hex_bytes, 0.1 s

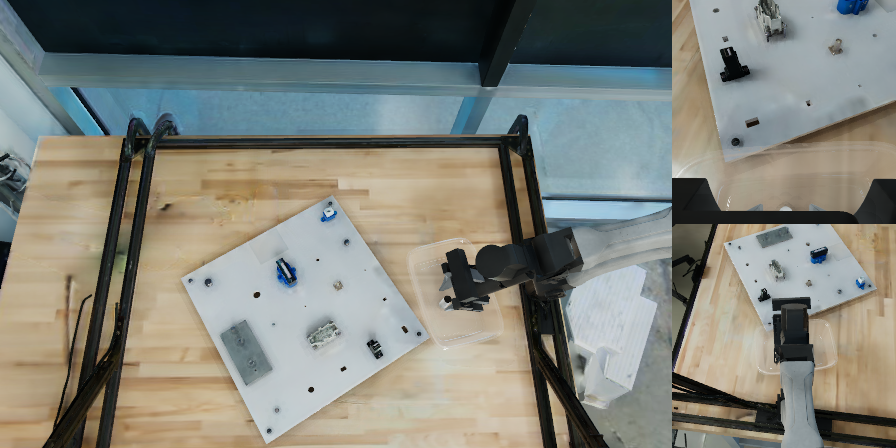R 242 1015 266, -71 70 -14, -19 0 98, 40. Camera 1072, 1 92 39, 100 -1 0

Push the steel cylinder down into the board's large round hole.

8008008008008008007D4
